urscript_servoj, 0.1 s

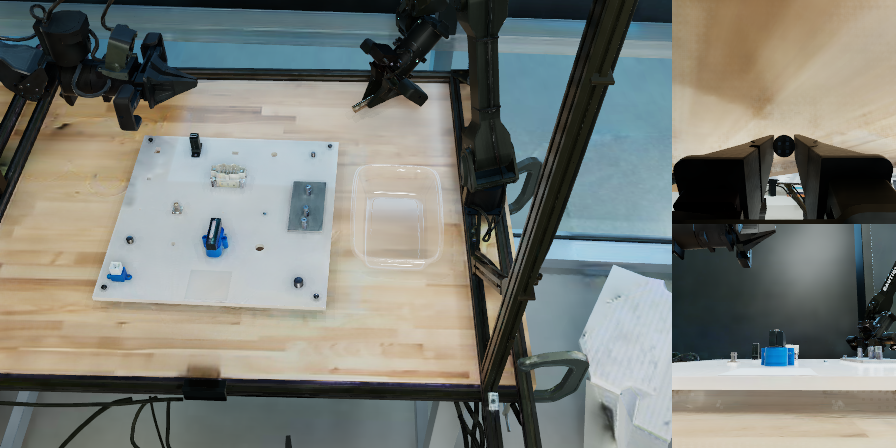R joints -72 116 70 -55 -44 -107, 208 -261 33, 61 35 -71, -50 86 -1, 16. Camera 237 900 1015, 2 -64 -76, -100 -3 0
servoj([-1.2606, 2.0322, 1.2208, -0.9592, -0.7636, -1.8741])
rq_move(204)

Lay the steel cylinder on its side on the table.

servoj([-1.2601, 2.0424, 1.2132, -0.9416, -0.7619, -1.8757])
rq_move(255)
